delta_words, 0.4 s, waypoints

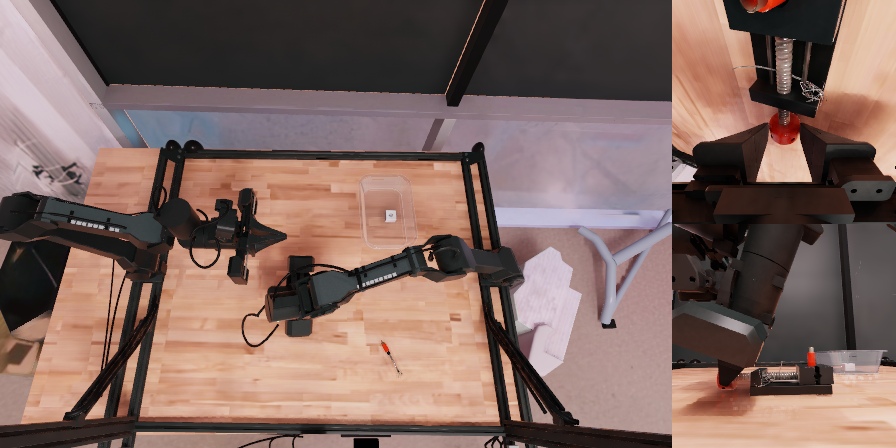R -67 990 253, -36 87 33, -1 35 -94, 32. Camera 1017, 4 91 41, 100 -5 0

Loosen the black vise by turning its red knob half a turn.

R left 1 away 3 tipnear 19 tipleft 1 close 20
